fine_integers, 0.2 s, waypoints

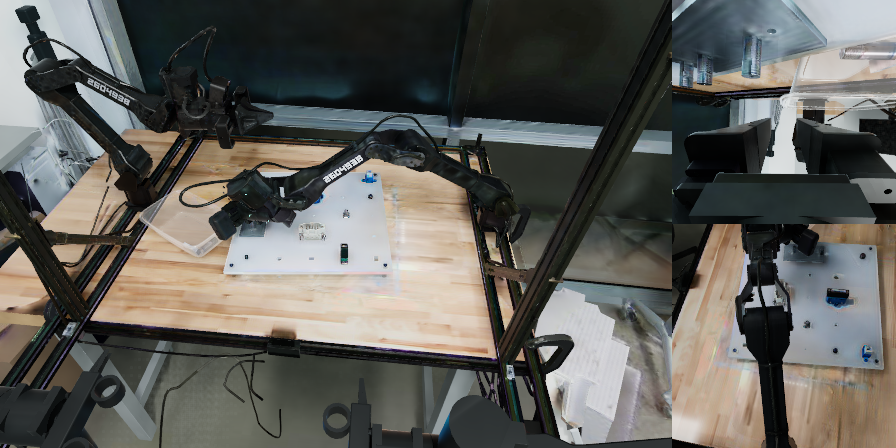R 649 68 86, 78 -46 -42, 50 87 -3, 23. Camera 308 821 760, 8 -73 -68, -99 -11 0
64943,6828,8593,5072,19621,-3614,2297

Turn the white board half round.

62305,7013,9293,6096,20107,-3458,2950
